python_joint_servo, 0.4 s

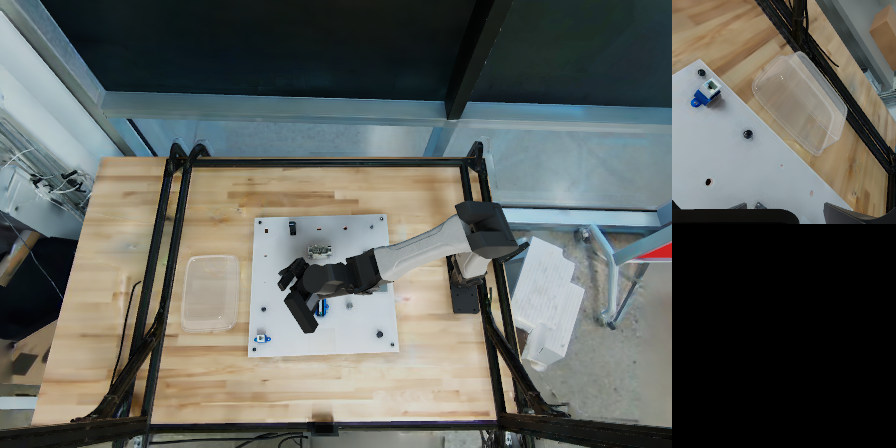R joints 12 99 63 -1 9 -43, 465 42 121, 81 1 -59, 45 -64 62, 66. Camera 367 296 1072, -2 -40 -92, -100 1 1
arm.servo_j([0.212, 1.721, 1.094, -0.013, 0.163, -0.747])
arm.gripper.move(0.066)

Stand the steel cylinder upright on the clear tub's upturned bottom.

arm.servo_j([0.275, 1.383, 0.776, 0.080, 0.195, -0.191])
arm.gripper.move(0.051)
